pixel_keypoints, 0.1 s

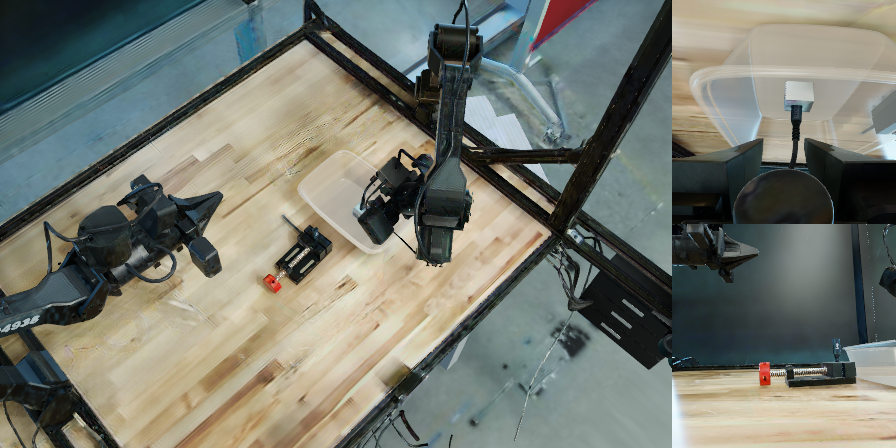R 80 -49 1250, -53 -6 85, -65 67 -36, 34. Camera 1125, 0 -51 -86

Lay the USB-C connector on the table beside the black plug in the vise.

R584464499550450498534474499
